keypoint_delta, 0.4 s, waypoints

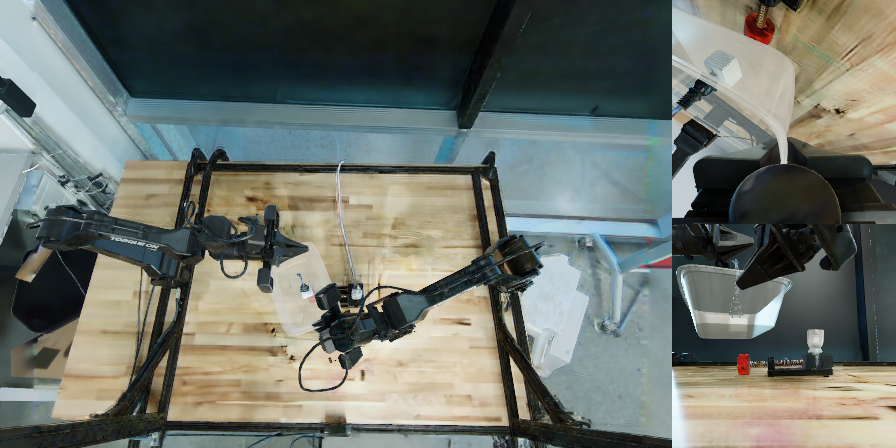R -40 912 144, -74 67 10, 34 50 -80, 5. Camera 1036, 0 91 41, 100 -1 0

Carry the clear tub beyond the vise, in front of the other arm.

R417537495500503479499497488
